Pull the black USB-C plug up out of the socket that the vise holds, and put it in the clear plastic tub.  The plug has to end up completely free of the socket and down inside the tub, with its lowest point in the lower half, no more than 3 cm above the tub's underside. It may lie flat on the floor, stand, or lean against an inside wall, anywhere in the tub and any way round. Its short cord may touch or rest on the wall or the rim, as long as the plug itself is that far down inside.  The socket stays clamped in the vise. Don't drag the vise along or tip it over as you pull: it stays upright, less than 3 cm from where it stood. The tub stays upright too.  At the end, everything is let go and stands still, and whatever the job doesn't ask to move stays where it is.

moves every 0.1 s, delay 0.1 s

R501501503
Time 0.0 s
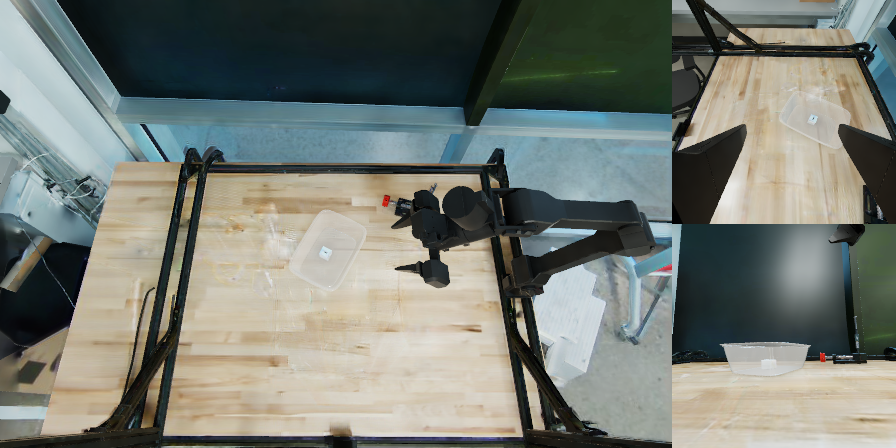C565 R534691327423564499499500600087

R502505511501502498500
R506511522502504496500
R510515532502505496500
R514521540502506494500
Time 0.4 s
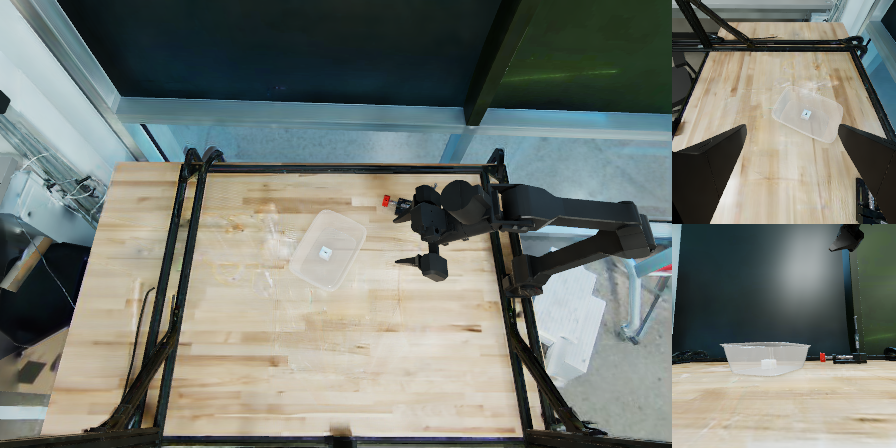C565 R536694333425566503503499600087

R520523545502506494500
R526524548501507493500
R531526548501508493500
R535527546500509493500
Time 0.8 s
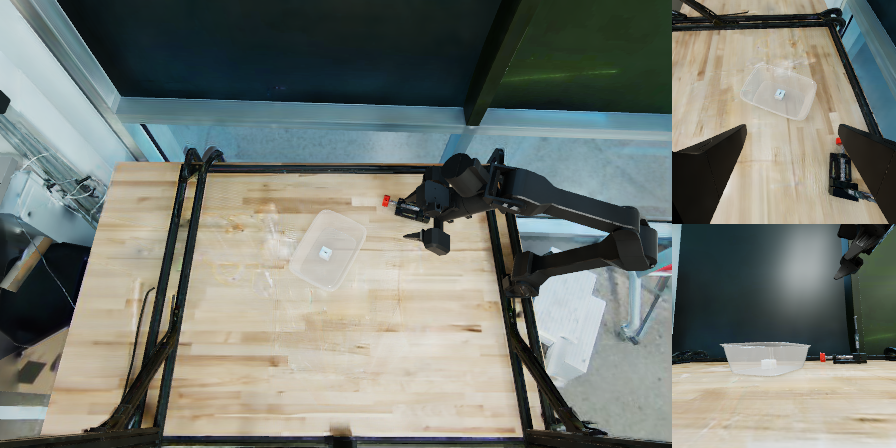C565 R545703352432573511512497599087

R539527542498509493500
R541525537498509494500
R541524531497509496500
R540522525497508497500
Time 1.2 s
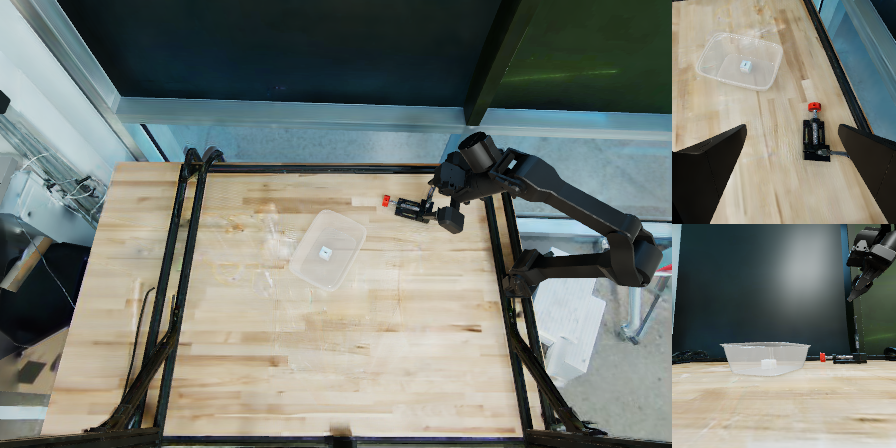C565 R561713368441579517525498597087

R537519520497507498500
R532516515497507499500
R525513511498506500500
R519509506498504500500
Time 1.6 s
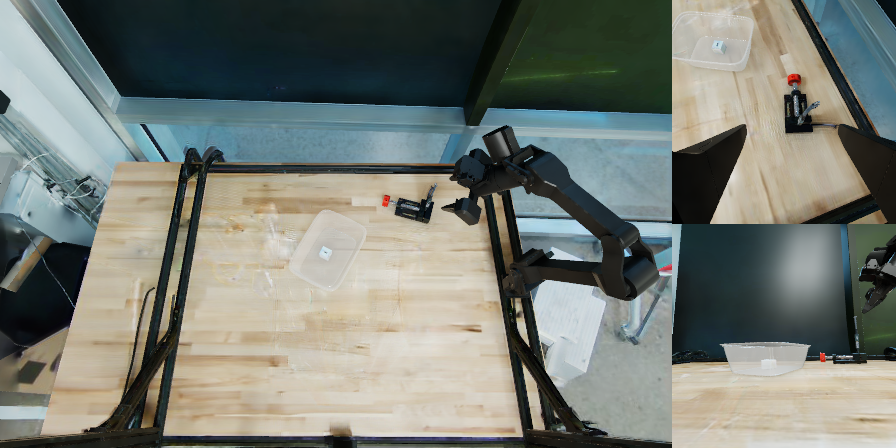C565 R575720375444581520535502594087

R511504503
R504502501
hold
hold
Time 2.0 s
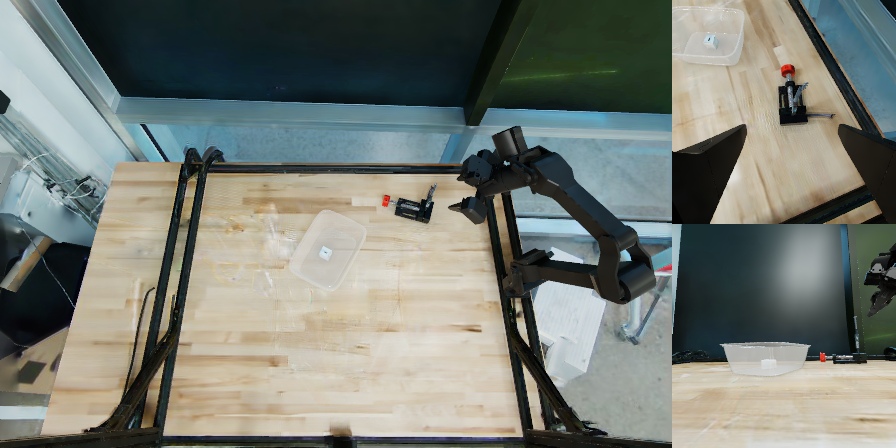C565 R580722377445581520537503593087

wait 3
R495507504500499500500
R485526513500495499500
R478543517499492498500
R482539513499493499500
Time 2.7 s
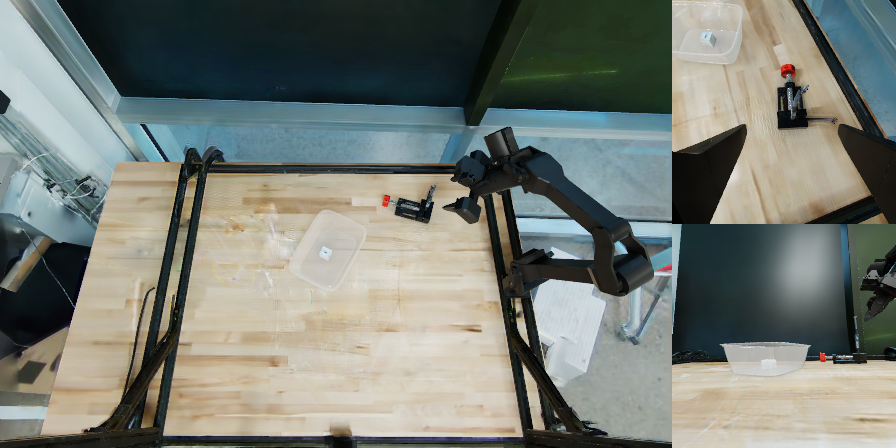C565 R576729379444581517534503594087

R492520505500497500500
R498505501
hold
hold
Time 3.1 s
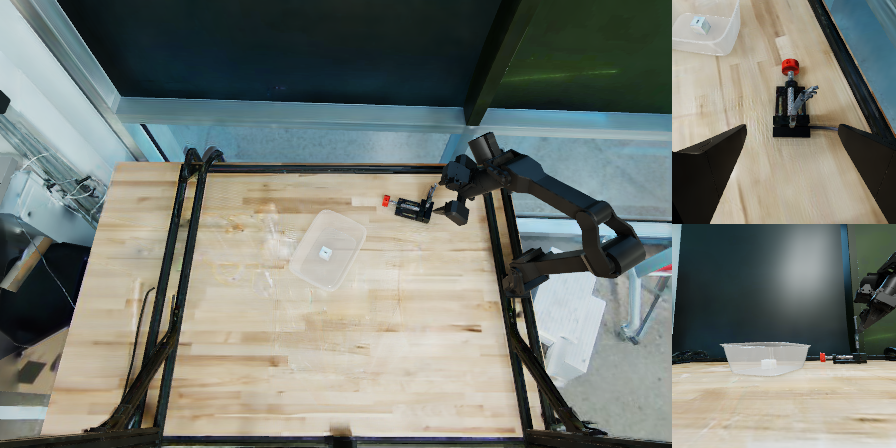C565 R573736381444581514529503596087

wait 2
R498503501500500499460
R496506501500500500460
R496506501500500500465
R496506501500500500487
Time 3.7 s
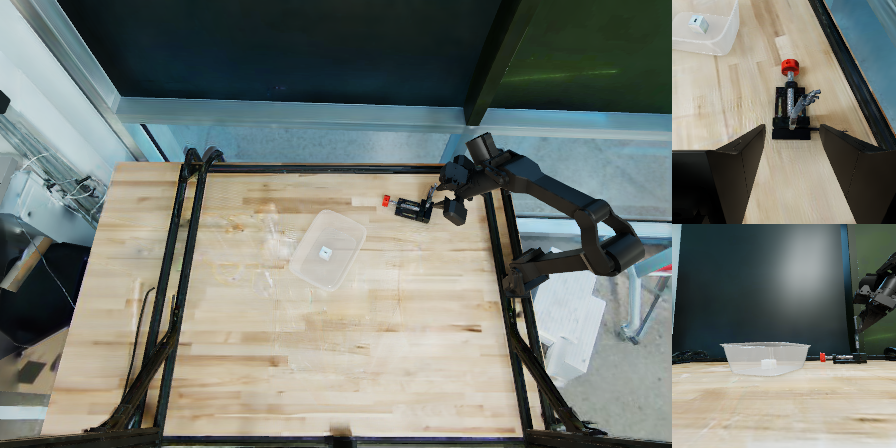C565 R572737382444582515529503596040

R496505501500500500507
R497505501500500500490
R497504501500500500493
R497504501
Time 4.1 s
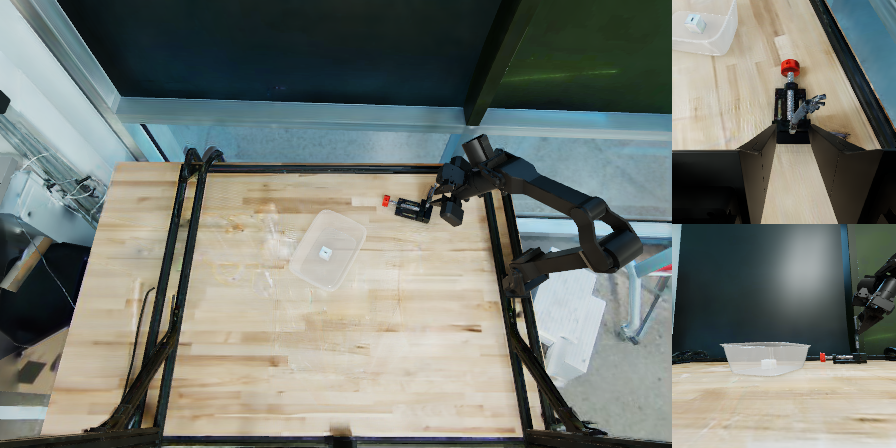C565 R570739382444581515529503596029

R498504501
R498504500
R497505500
R497504501
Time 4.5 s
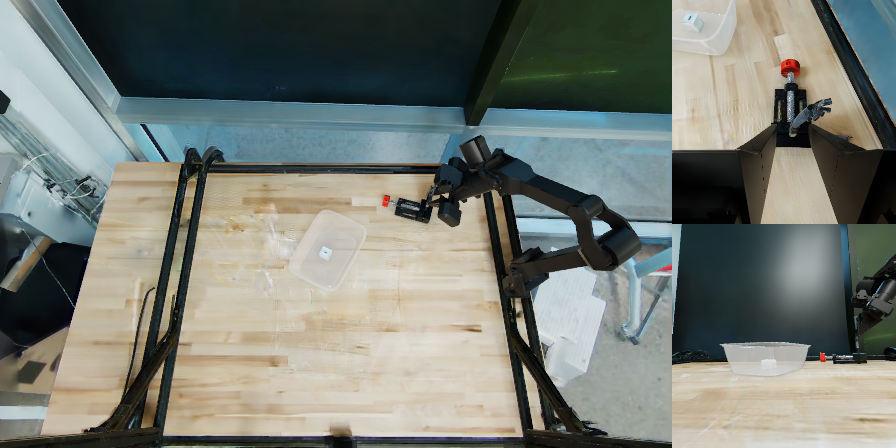C565 R569741383444581515529502596030

R498503501
R498503500
R498504500
R498505501
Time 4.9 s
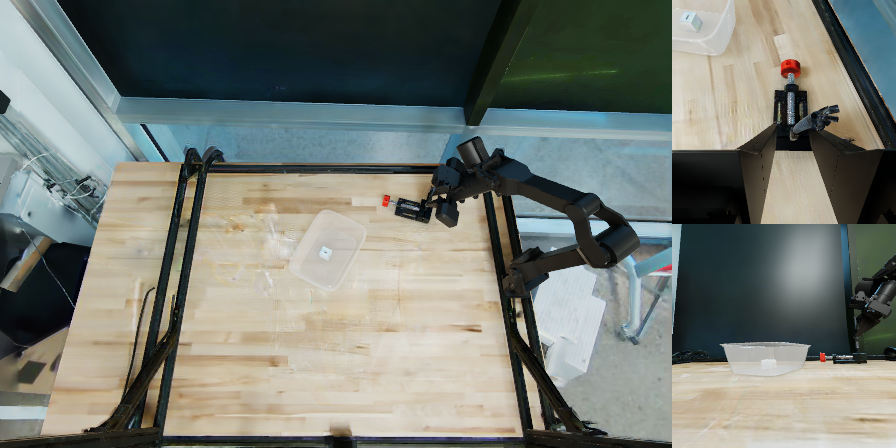C565 R568742383444581515529502596030

R498505501
R499503500499500500470
R500501500499500500470
R500501500500500499486
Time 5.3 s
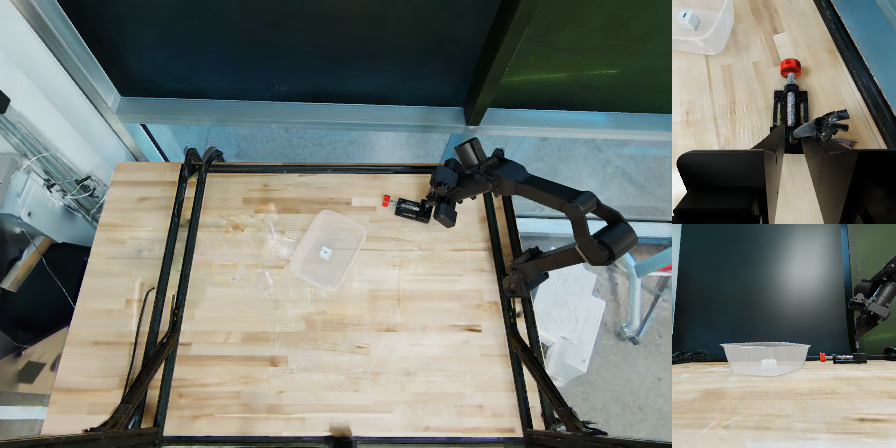C565 R567743383444582515529503596010

hold
hold
hold
hold
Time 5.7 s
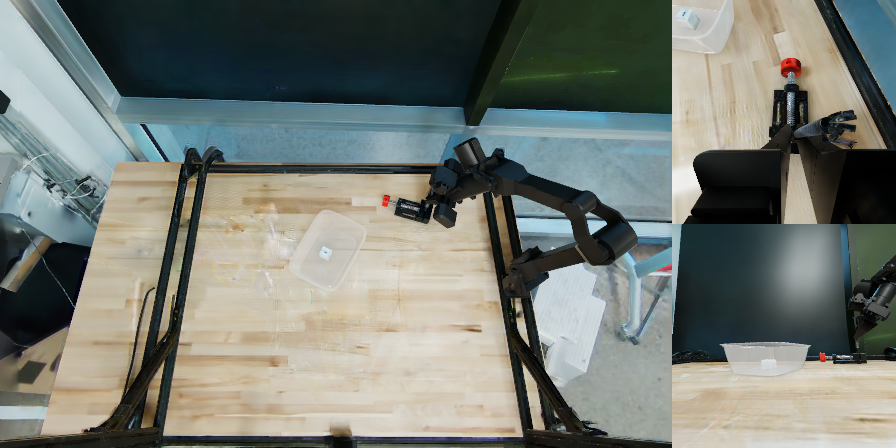C565 R567743383445582515529502596004

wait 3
R500493500
R500488500
R500491500
R500489500
R500486501
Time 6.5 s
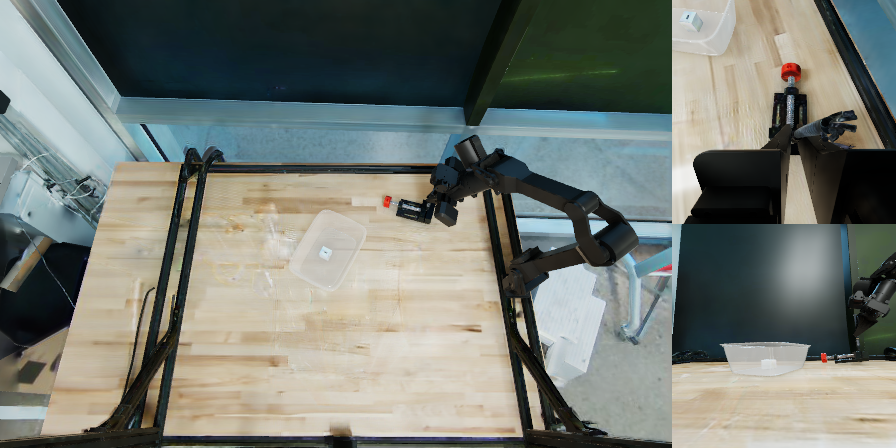C565 R568741383445583514529503596004

R499488501
R500496501
hold
hold
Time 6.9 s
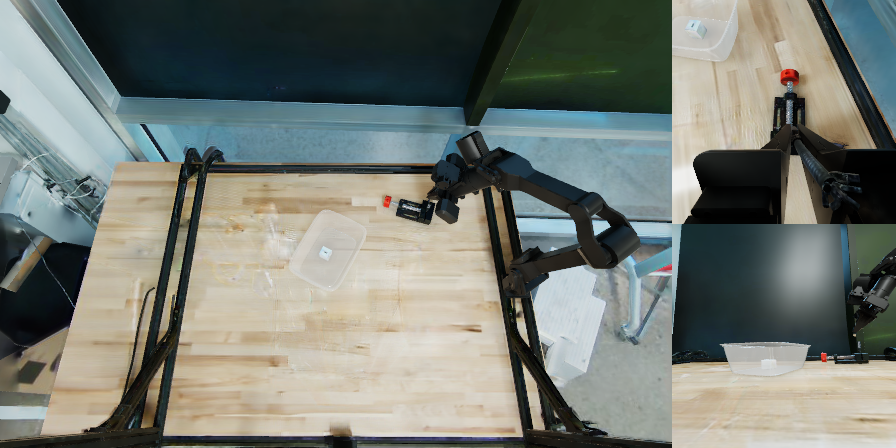C565 R567737383445582514529503596004

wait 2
R498499500
R492497501498500499497
R485496501496500498497
R478494501495501496497
R471494500494501494497
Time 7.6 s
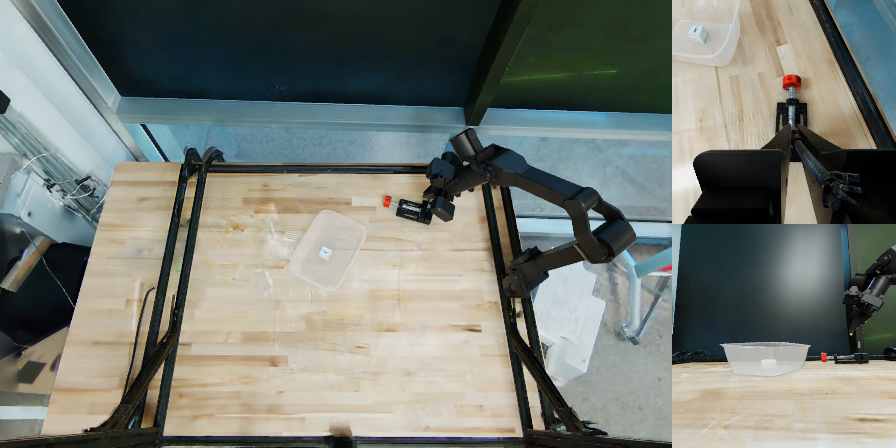C565 R563736384446584512529505596004

R465494499493501492497
R459496496493501491497
R455497492494502491497
R452499487495502490497
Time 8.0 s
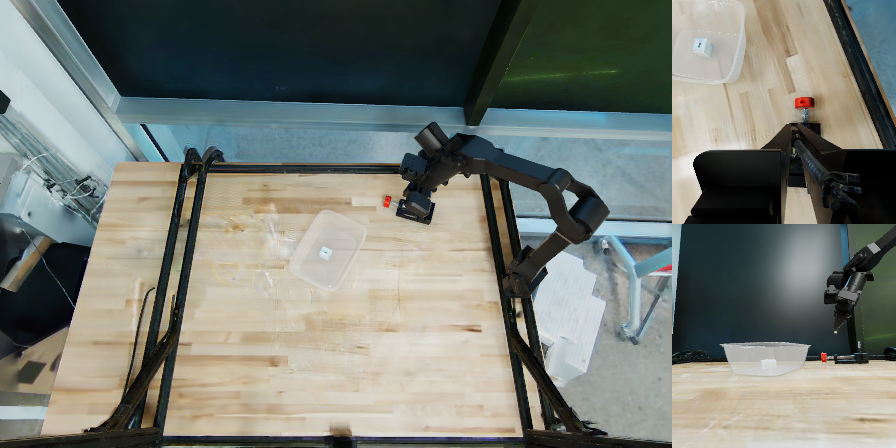C565 R549735383457590504531510595004

R450502482495502489497
R450505477497502489497
R453507473499502489497
R457509470500502490497
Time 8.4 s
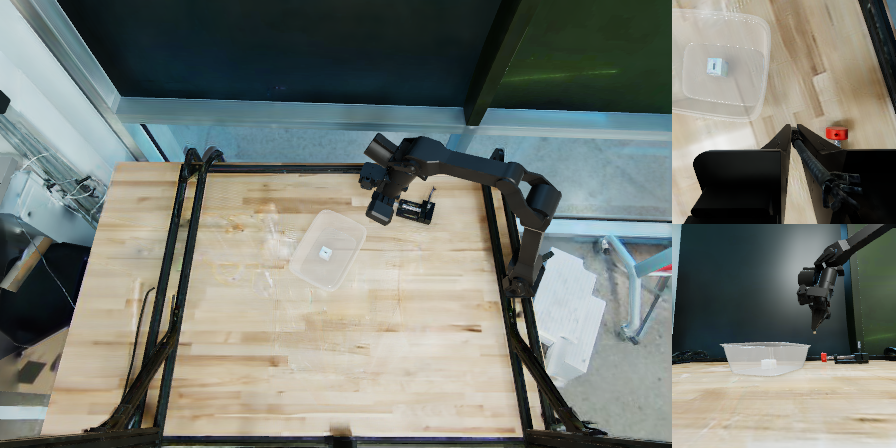C565 R529737375471596501535510593004

R461510468501501491497
R466511467501501492497
R472510469502501493497
R479509474502501495497
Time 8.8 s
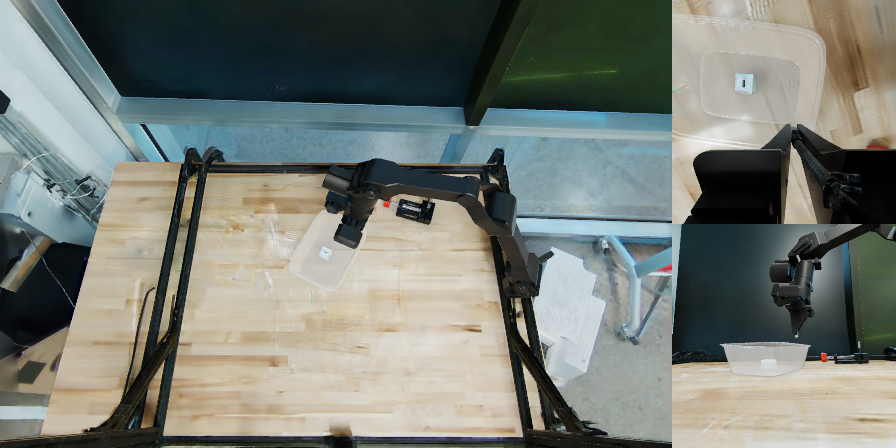C565 R514741362483599502536504593004

R486507480502501496497
R492504489
R497501496
hold
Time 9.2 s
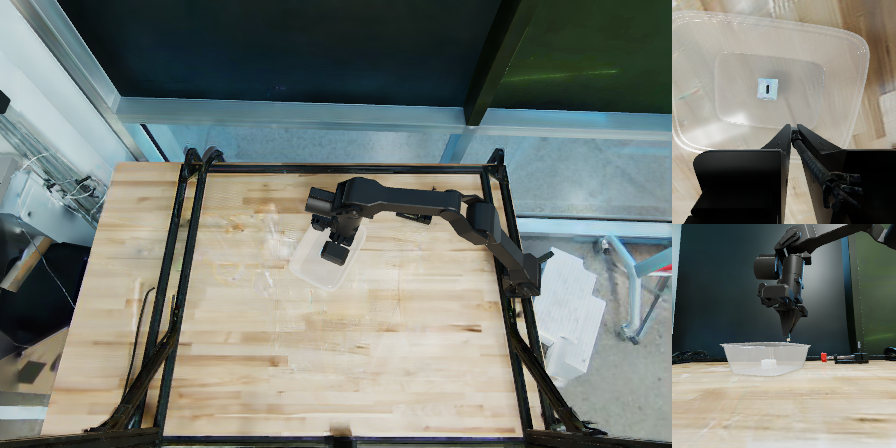C565 R509744355488599505537500593004

hold
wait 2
R500509502
R500530503
R503547504
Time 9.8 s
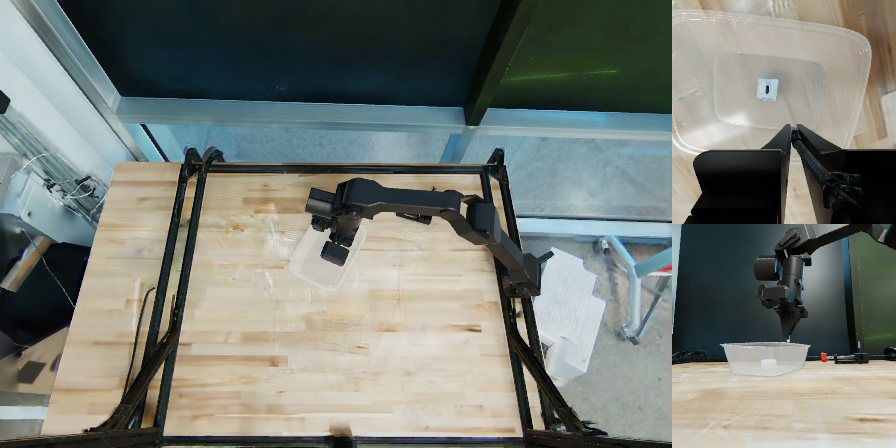C565 R509746355488599505538500593004

R505542503
R503521501
R500504500
hold
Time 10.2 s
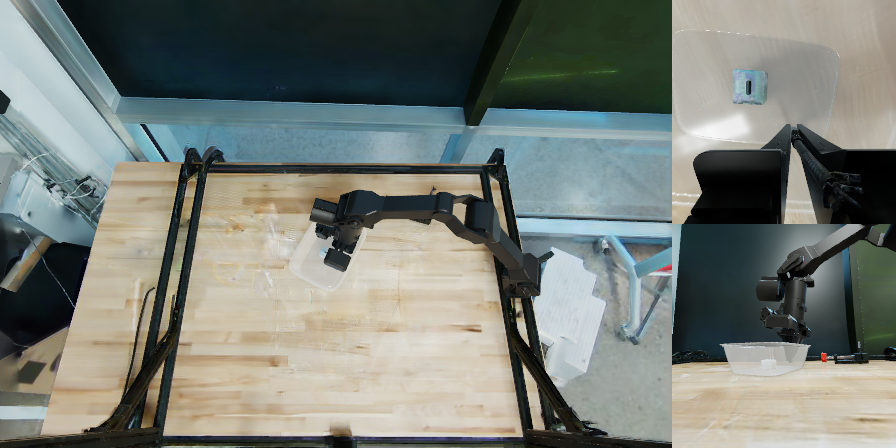C565 R510759356489599505538499593004

hold
hold
R500500500500500500531
R500499501500500500531
R500500500500500500525
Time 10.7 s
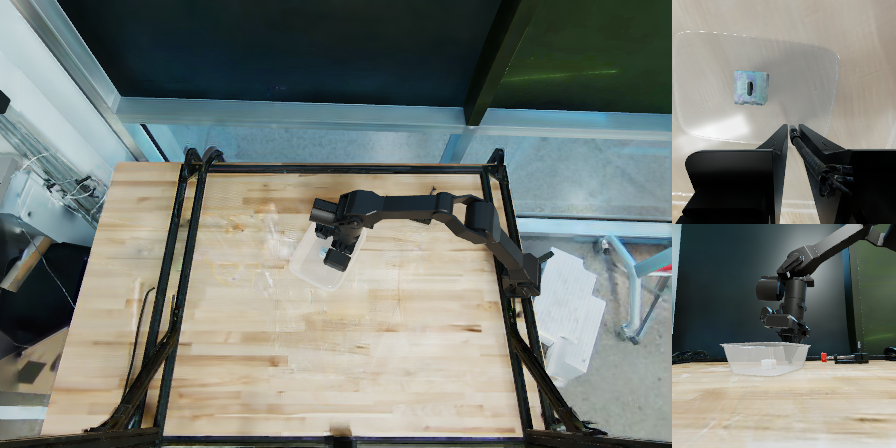C565 R510759356488599505538500593020

hold
hold
hold
hold
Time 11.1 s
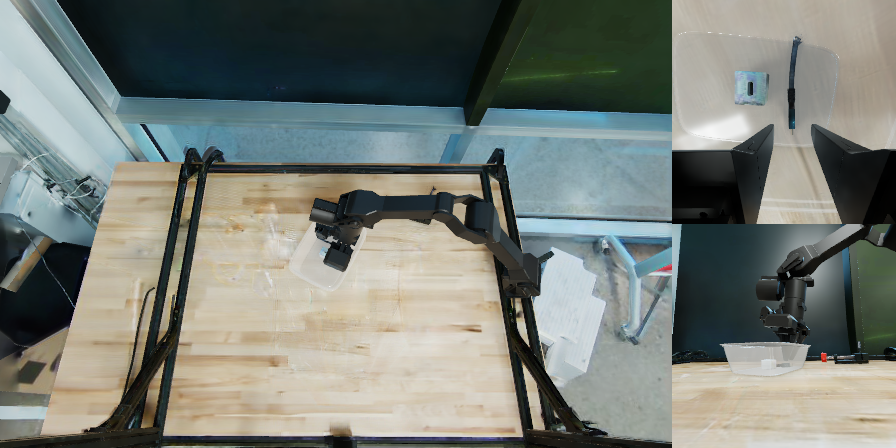C565 R510759356488599505538500593035

hold
R500494500
R500488500
R500484501
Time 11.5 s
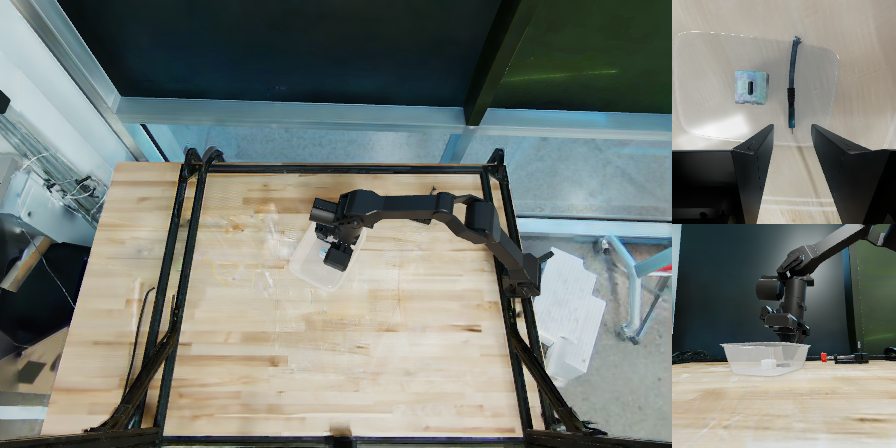C565 R510758356489599505538499593035

R500484501
R500485500
R499489500
R500489500
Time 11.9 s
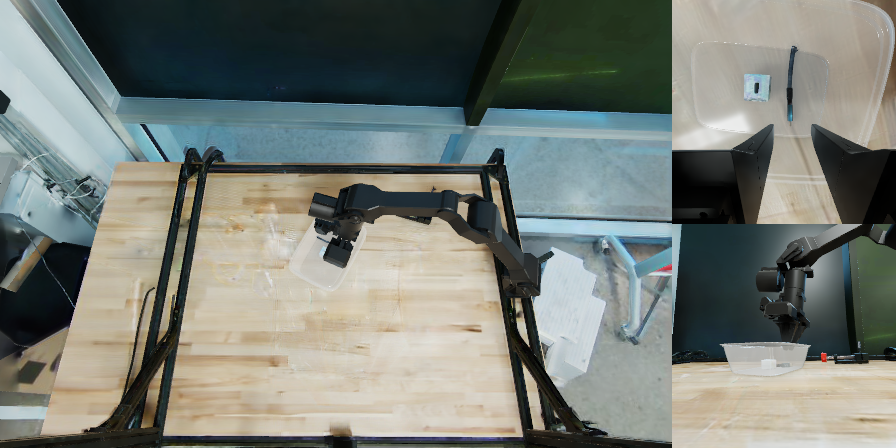C565 R510752356488599505538499593035

R500487500
R500485500
R499485500
R499484500
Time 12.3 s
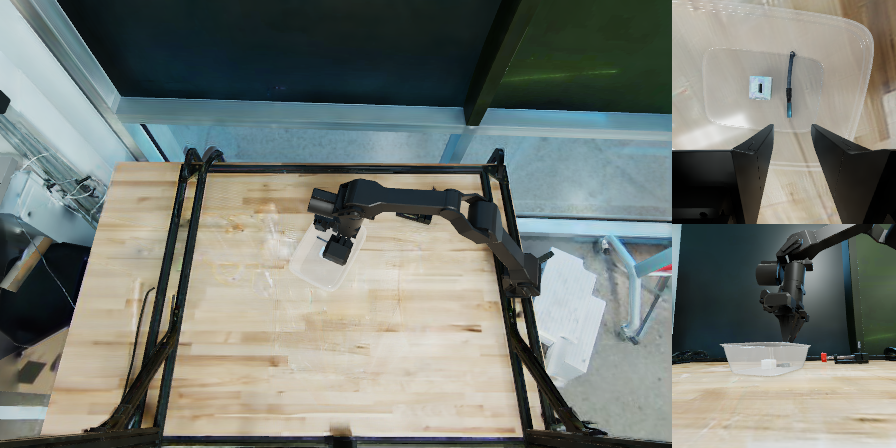C565 R510747356488599505538500593035

R500490500
R500496500
R500500500
hold
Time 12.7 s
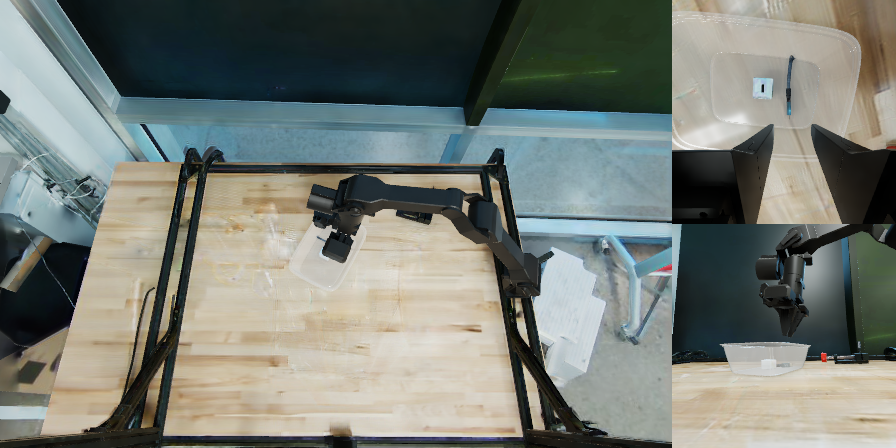C565 R510743356488599505538500593035

hold
hold
hold
hold
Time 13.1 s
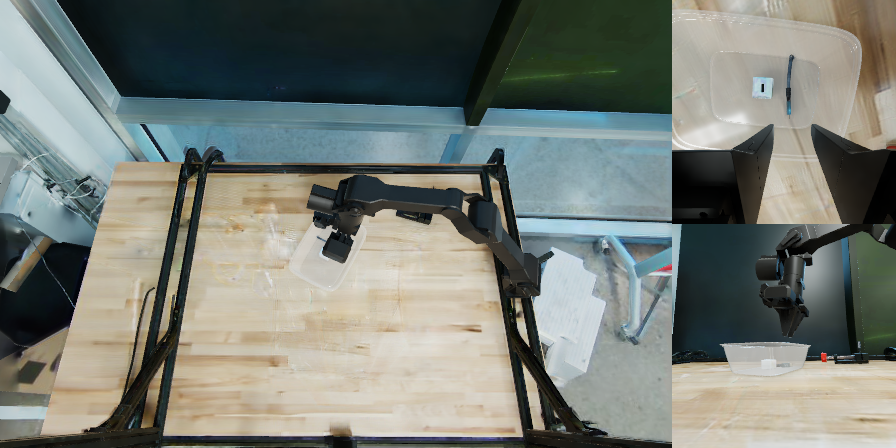C565 R510743356489599505538499593035

hold
hold
hold
hold
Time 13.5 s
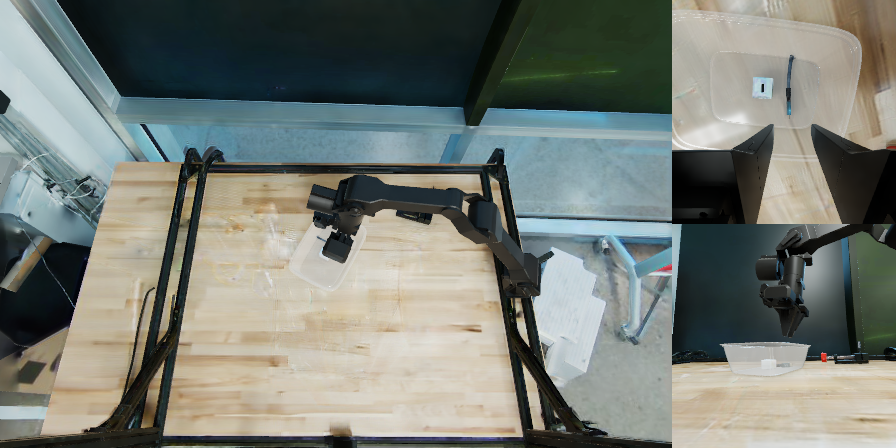C565 R510743356489599505538499593035

hold
hold
hold
hold
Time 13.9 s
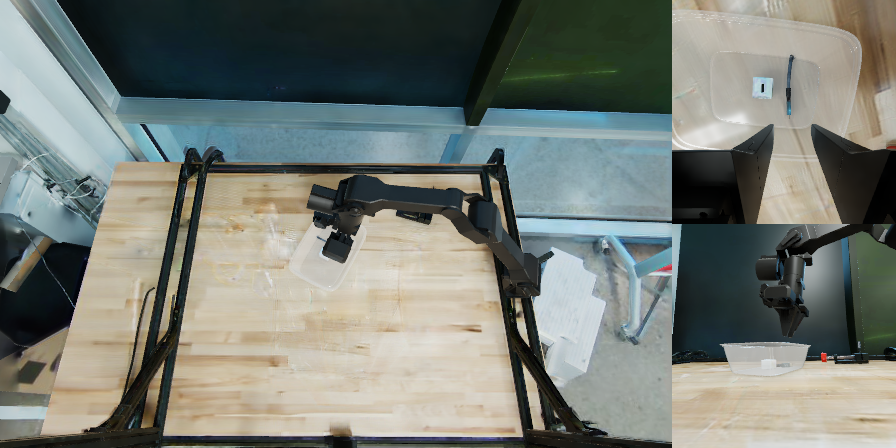C565 R510743356489599505538499593035

hold
hold
hold
hold
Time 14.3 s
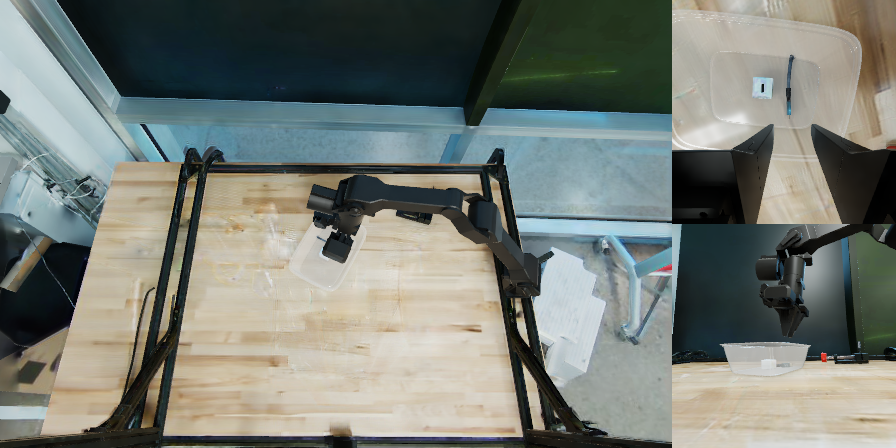C565 R510743356489599505538499593035

done
